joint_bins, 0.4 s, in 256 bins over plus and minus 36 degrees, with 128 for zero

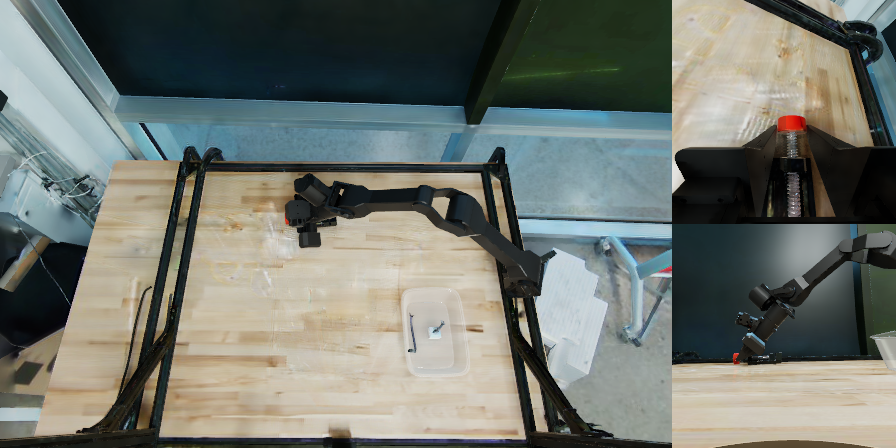R joints -19 142 107 -11 -4 -30, 600 -189 28, 68 -15 -72, 11 -95 30, 33. Camera 476 306 1034, 0 -43 -90, -100 -1 0

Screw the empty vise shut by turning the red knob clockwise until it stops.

130 127 123 136 136 121 141
